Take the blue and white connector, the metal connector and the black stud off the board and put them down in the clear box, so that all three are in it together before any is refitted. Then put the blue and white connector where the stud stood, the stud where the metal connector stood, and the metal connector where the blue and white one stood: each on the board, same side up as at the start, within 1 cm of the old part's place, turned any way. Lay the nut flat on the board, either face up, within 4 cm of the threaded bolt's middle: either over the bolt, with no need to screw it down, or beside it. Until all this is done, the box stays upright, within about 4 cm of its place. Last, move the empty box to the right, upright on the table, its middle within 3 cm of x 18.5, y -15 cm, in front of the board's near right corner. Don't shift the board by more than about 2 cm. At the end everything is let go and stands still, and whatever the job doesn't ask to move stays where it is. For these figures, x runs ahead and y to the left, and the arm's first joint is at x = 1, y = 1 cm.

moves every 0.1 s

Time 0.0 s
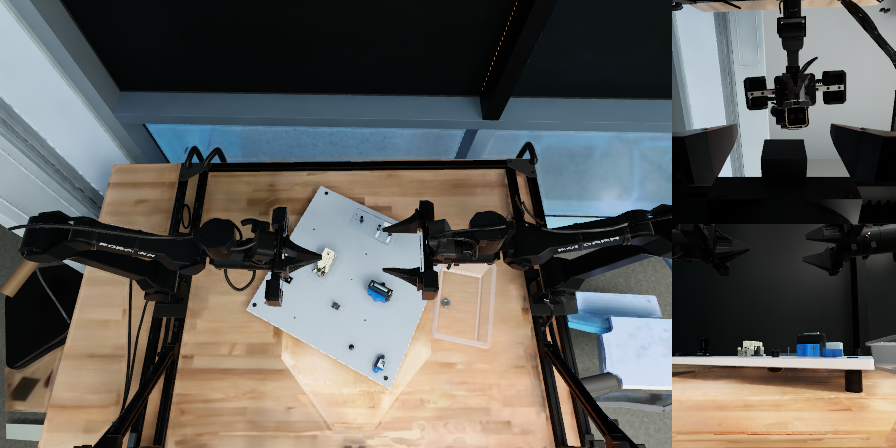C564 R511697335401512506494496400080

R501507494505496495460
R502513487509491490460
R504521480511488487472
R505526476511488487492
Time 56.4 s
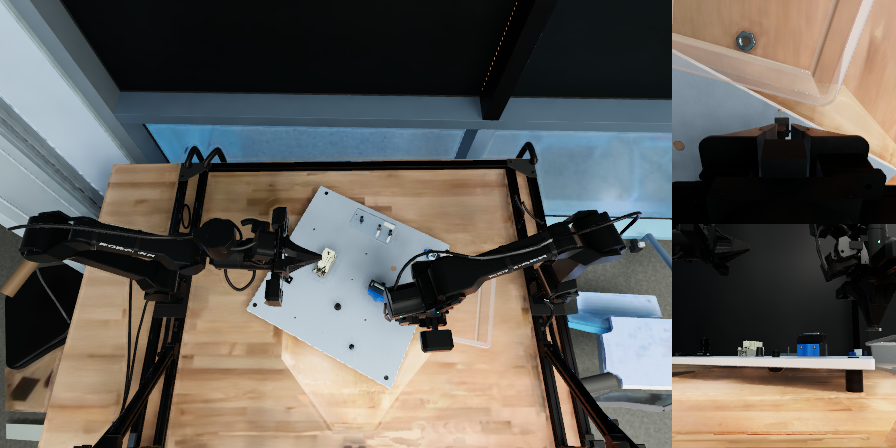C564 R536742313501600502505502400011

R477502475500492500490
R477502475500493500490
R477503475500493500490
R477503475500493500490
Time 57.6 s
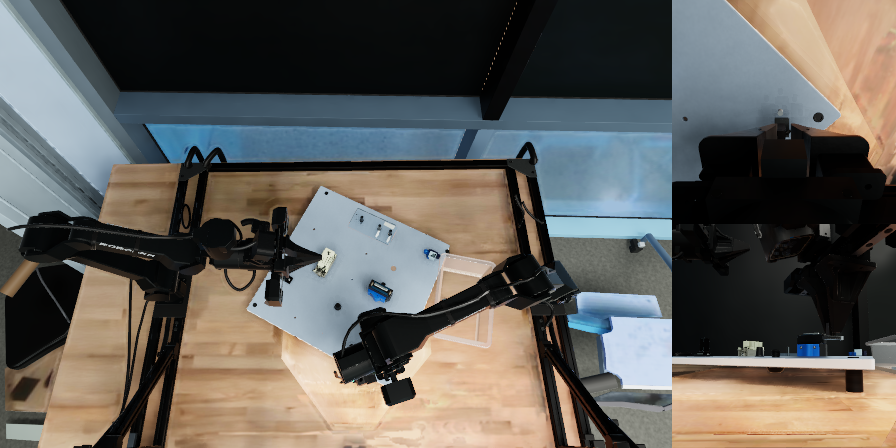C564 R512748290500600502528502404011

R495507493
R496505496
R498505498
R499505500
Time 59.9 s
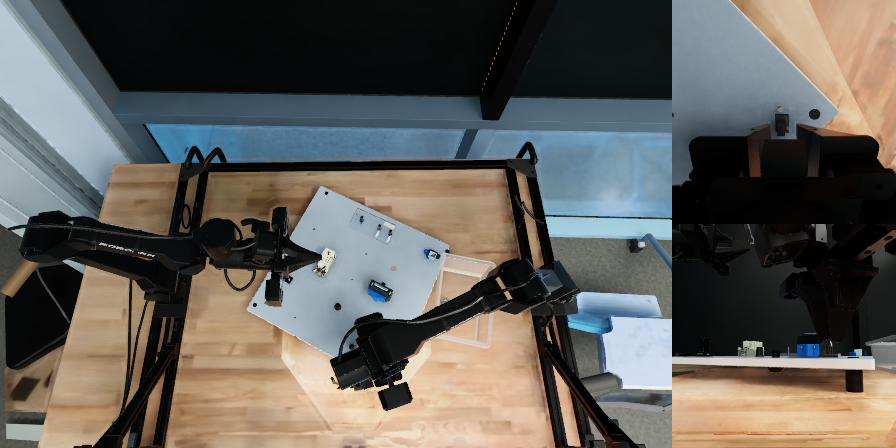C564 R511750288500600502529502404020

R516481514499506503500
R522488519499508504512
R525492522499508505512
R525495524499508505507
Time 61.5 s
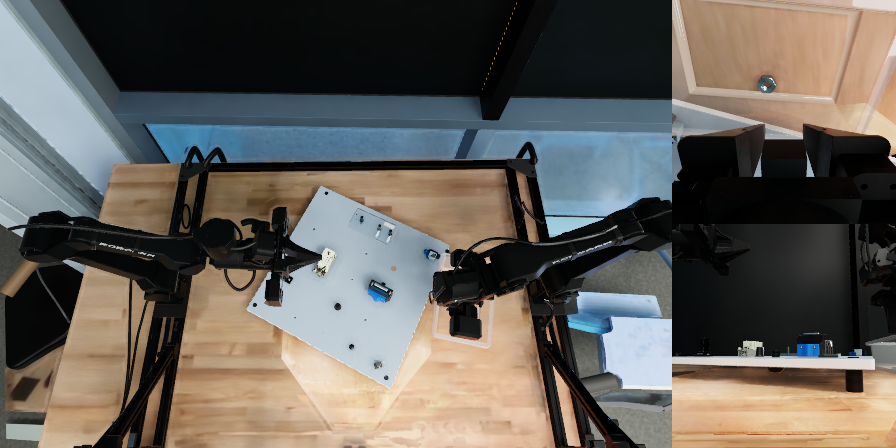C564 R552744321478597503485500401032

R510509509500504503500
R508511508499504503500
R508513508499504502500
R507510506499504502500
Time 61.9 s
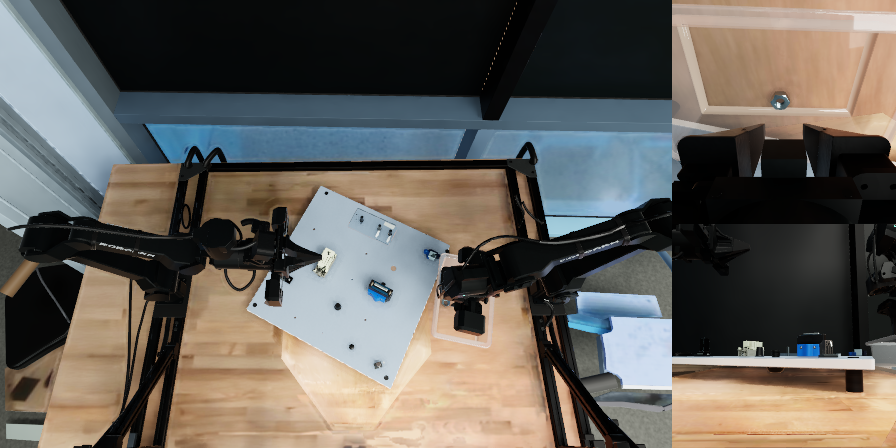C564 R556748324474597504480499402032

R503505503
R502506502500502501500
R501506501500502501500
R501507501500502501500
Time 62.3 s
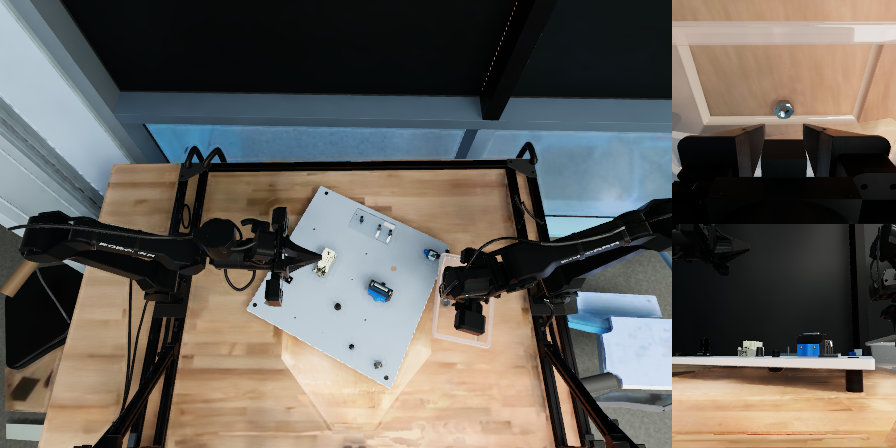C564 R556751325473596505477498403032

R500505501500502502500
R500505501500502502500
R501505501500503501500
R500505501499503501500
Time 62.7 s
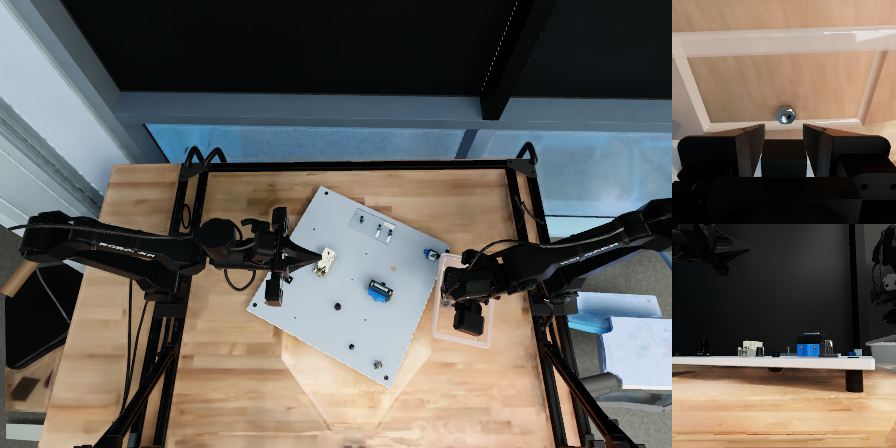C564 R557753325472596506474498404032

R500503501
hold
hold
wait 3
R495502499501500497500
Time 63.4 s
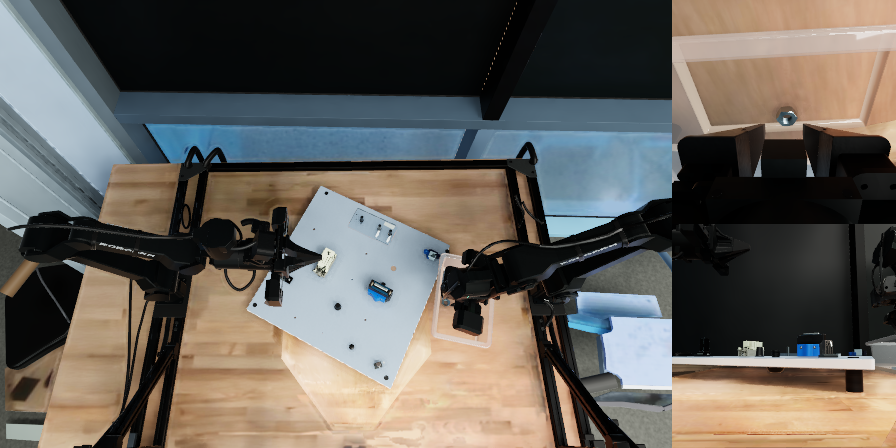C564 R557754325471596506473497404032

R490505499501499494500
R492511500501500493500
R496515501501500493500
R499514500501500496500
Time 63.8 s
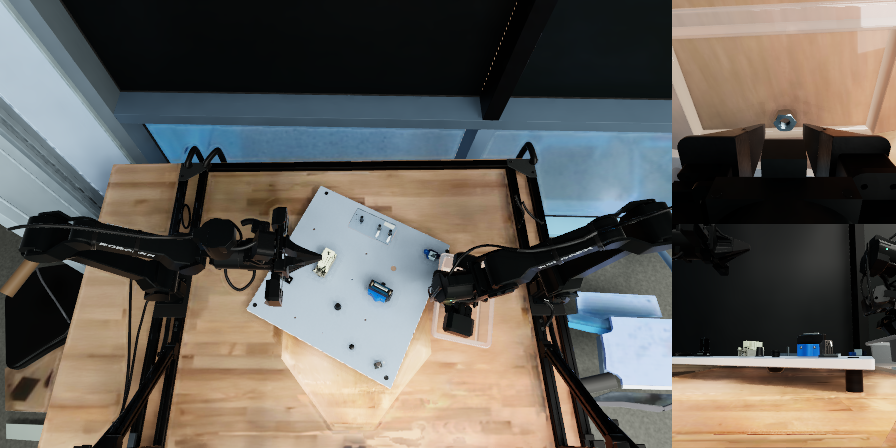C564 R554758325481598507473501404032

R499511500
R500508500
R500506500
R500503500500500500477
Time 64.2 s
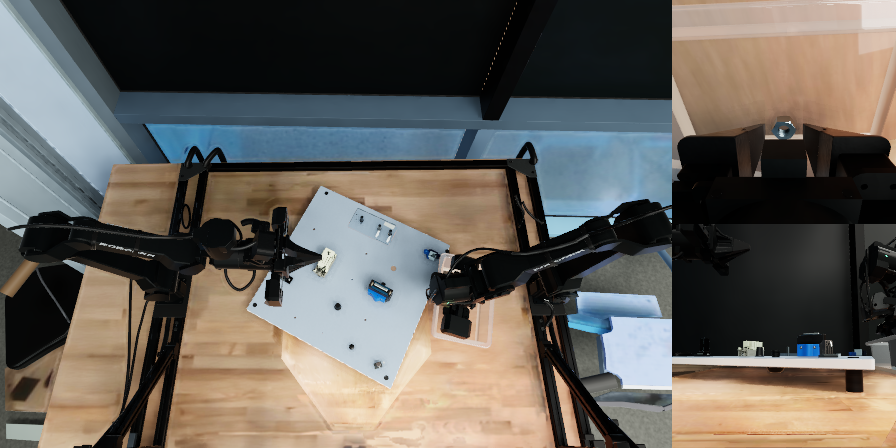C564 R554761325481598507473501404027

R501501501500500500477
R501500500500500500486
R500500500500500500488
R500501500500500499488
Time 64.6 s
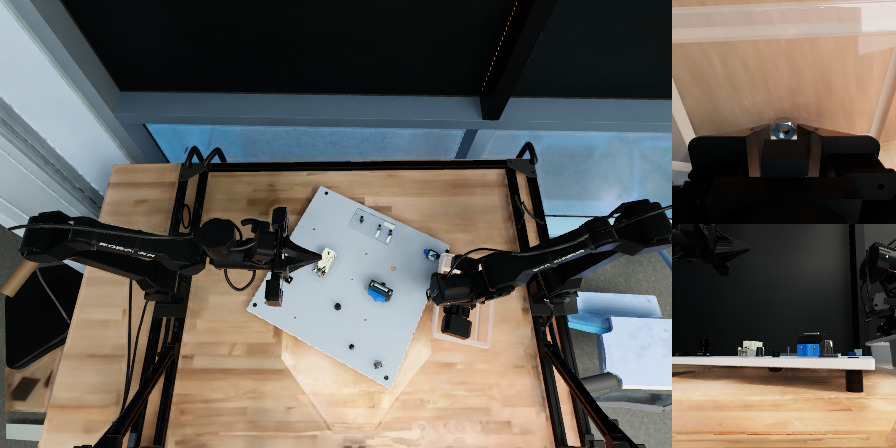C564 R554761325481598507473501404021

R500500501500500500488
R501495500
R501489500
R500479500
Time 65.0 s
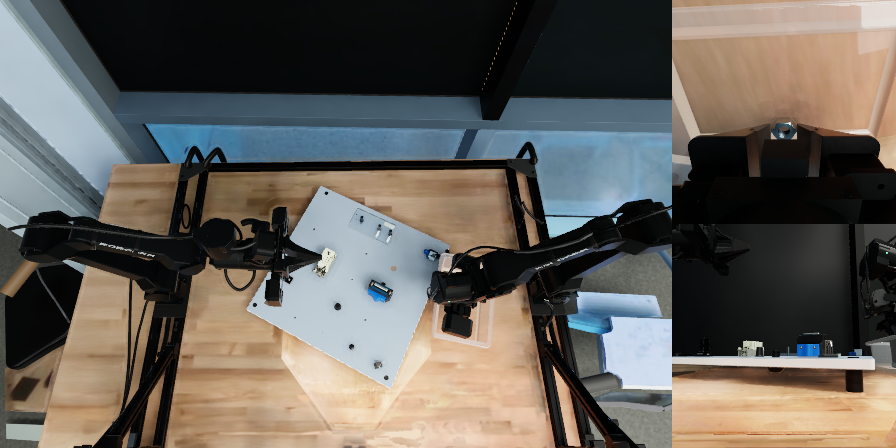C564 R554758325481598507473501404021

R500472501
R501469500
R501468500
R500480500
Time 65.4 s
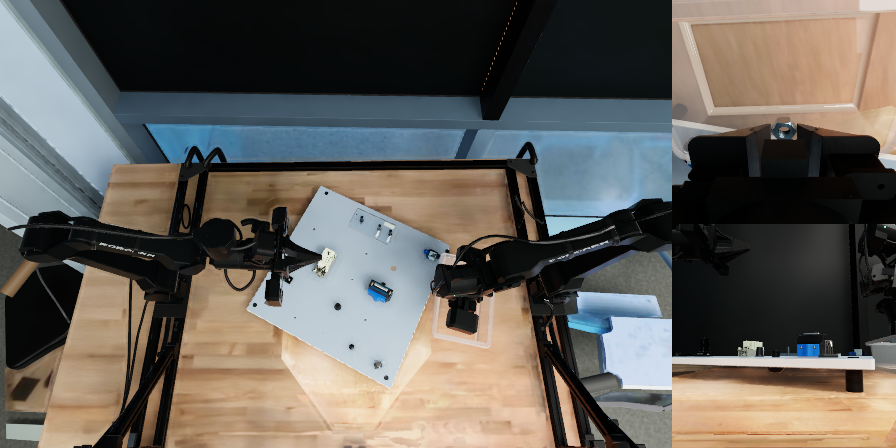C564 R554746325481598507473501404021

R500493501
hold
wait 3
R497493498500496499490
R494486496500493499490
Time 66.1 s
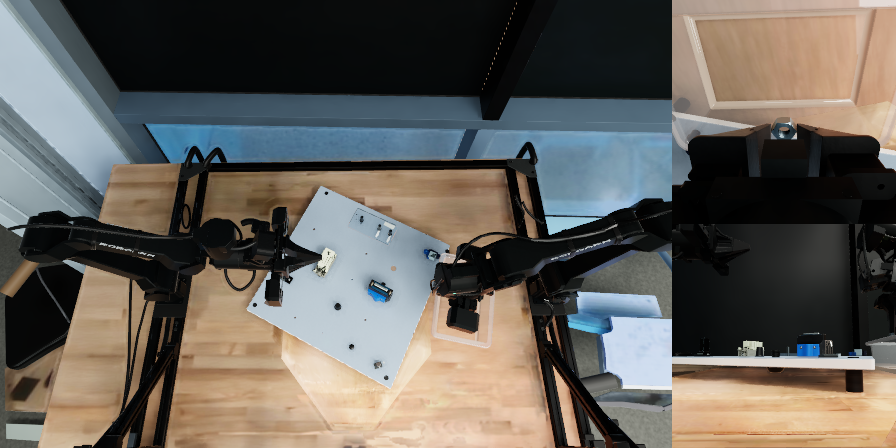C564 R553745325481598507474501403021

R482484489500491501490
R474489485500491501490
R469495483500491500490
R468498483500491500490
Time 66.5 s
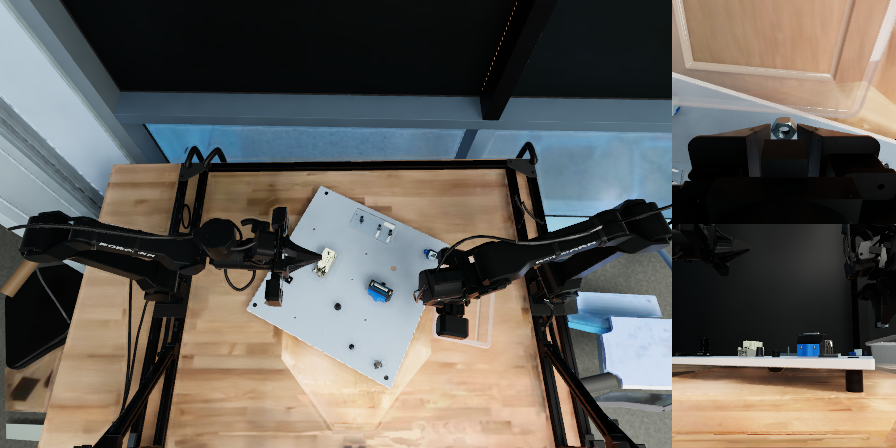C564 R543741320480598504488501401021

R468501482501491500490
R468503482500491500490
R468504482500491500490
R468504482500491500490
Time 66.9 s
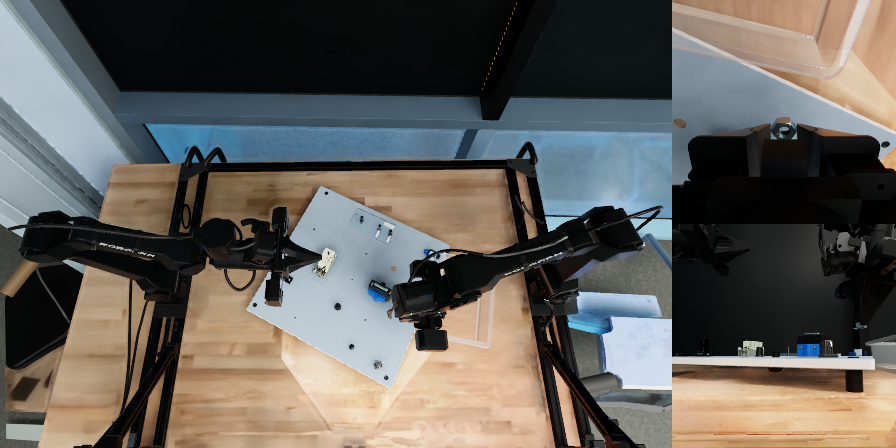C564 R530742313480598501500501400021

R468504482500491501490
R468504482500491501490
R469504482500491500490
R468504482501491500490
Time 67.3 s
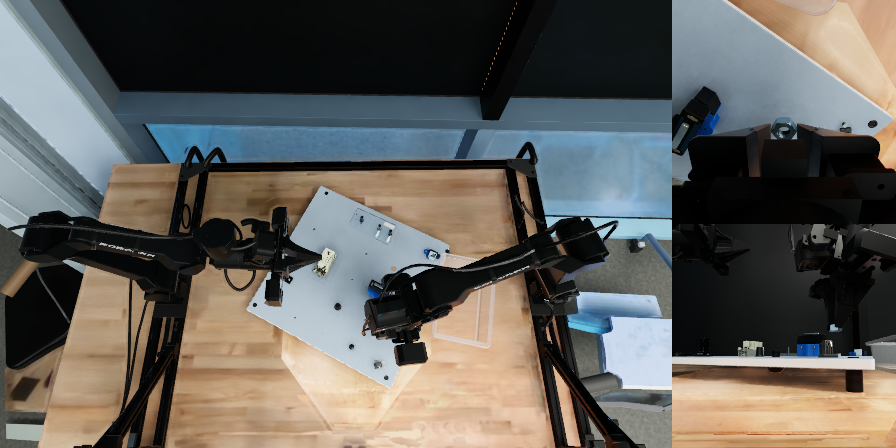C564 R517744307480598499512501401021

R469504483500491500490
R472505485500492500490
R481504490500495500490
R486507492500497500490
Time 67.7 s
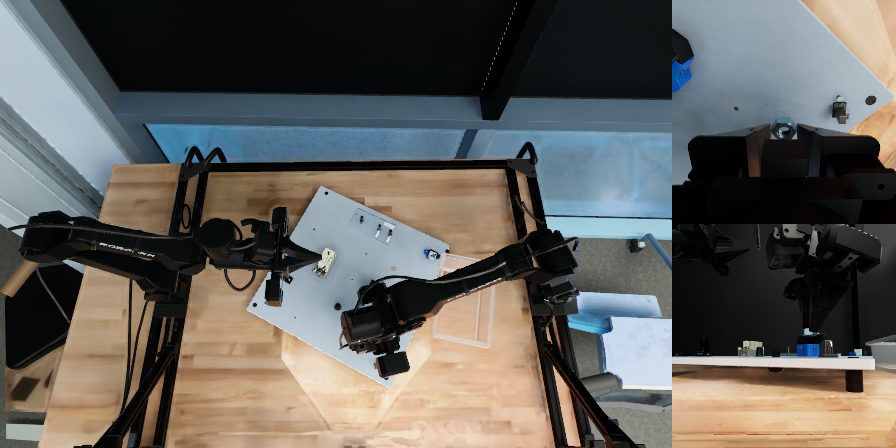C564 R507747302481598497522501402021

R488509493500497500490
R488509494
R490507495
R493505496
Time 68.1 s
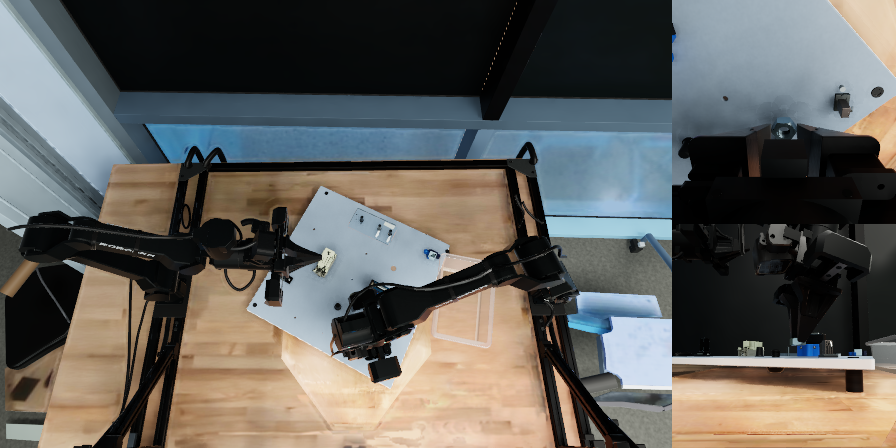C564 R503750300481598497524501403021

R496505498
R498505500
R498506500
R498506500
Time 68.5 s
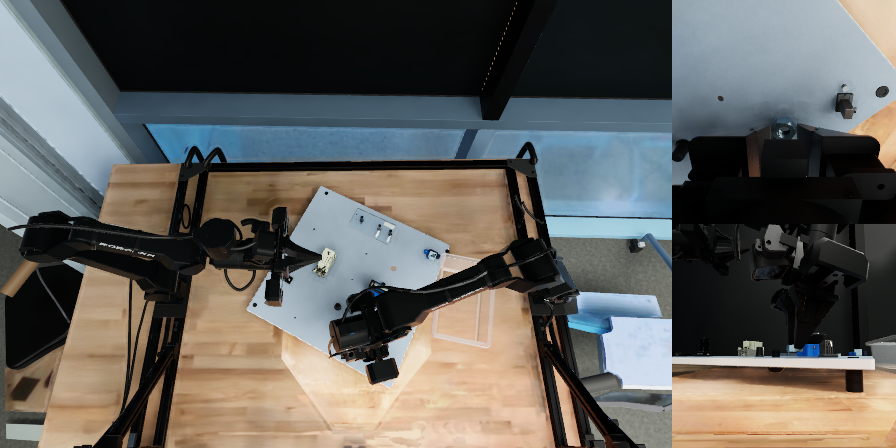C564 R502752300481598497524501403021

R498506499
R499505500
R500503500
hold
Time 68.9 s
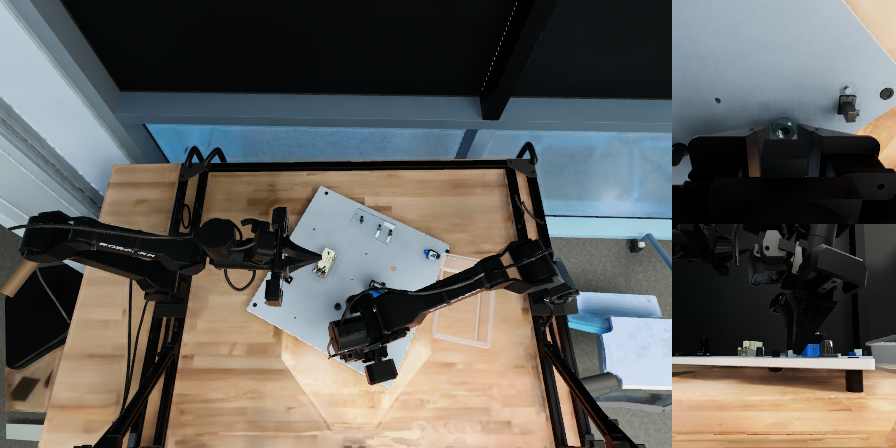C564 R502754300481598497524501403021

hold
hold
R500500500500499500514
R500500500500499500510
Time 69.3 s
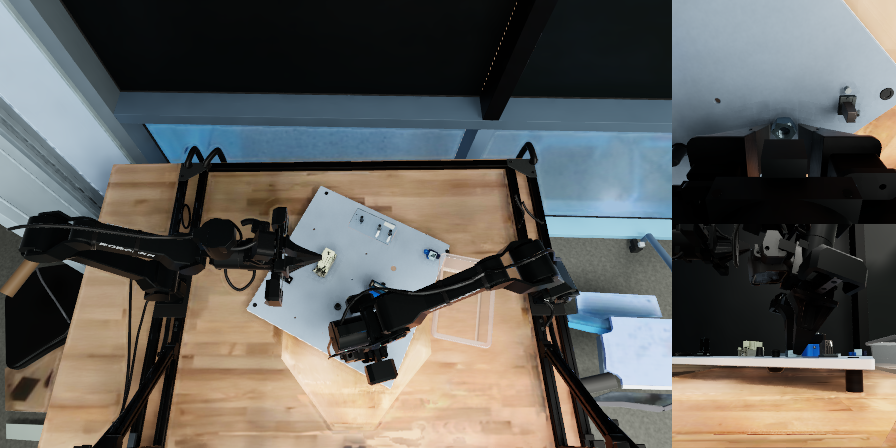C564 R502754300481598497524501403027

R500500500500500500507
hold
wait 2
R502492501
R504484501
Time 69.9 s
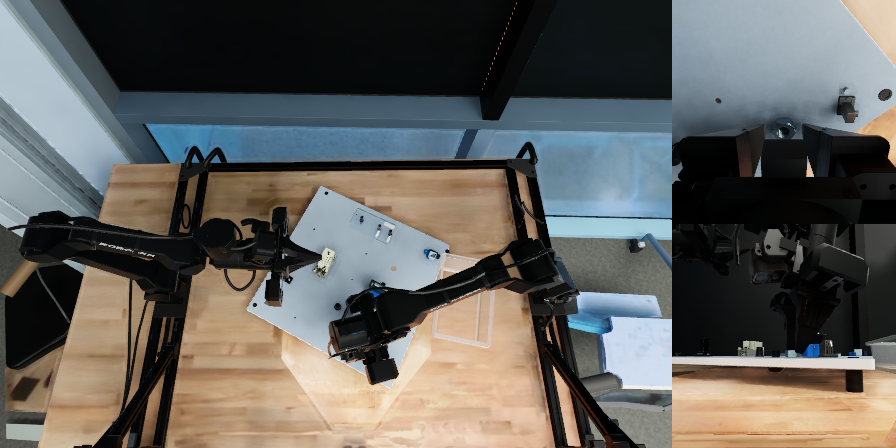C564 R503752300481598497525501403031

R510478507500502500500
R517478512500504499500
R523484517500505497505
R525489519500505497505
